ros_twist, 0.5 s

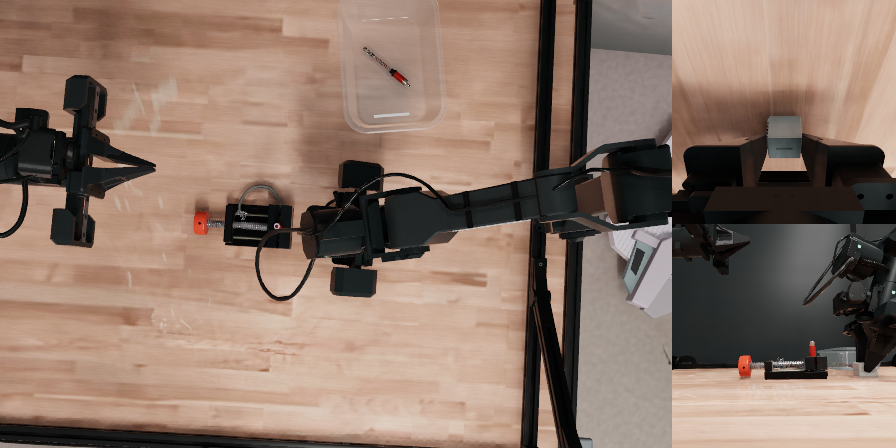R 321 50 20, 34 -1 -94, 1 100 -1, 29. Camera 321 118 1054, 1 -7 -100, -100 -7 0

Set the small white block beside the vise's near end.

twist: {linear: {x: 0.000, y: 0.001, z: 0.000}, angular: {x: 0.00, y: 0.00, z: 0.00}}
gripper: {position: 0.051}
